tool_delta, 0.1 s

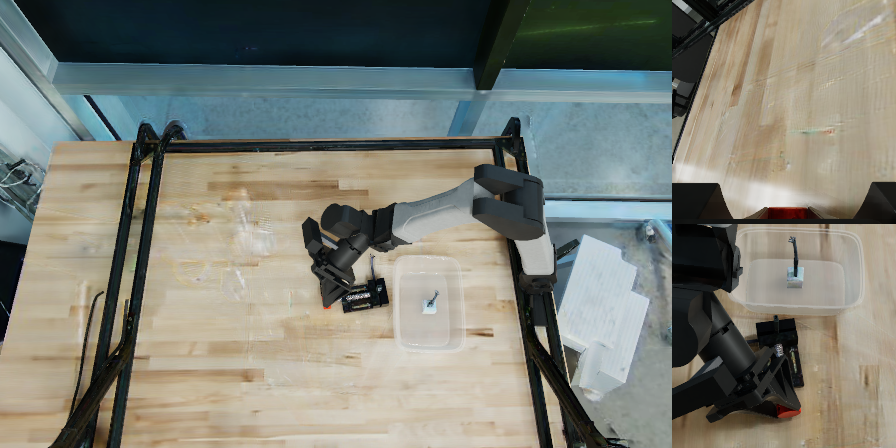R -18 1048 279, -63 57 -53, -14 59 80, 32. Camera 1076, 0 92 40, 100 0 0

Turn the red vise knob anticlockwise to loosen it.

R499494501524497521487
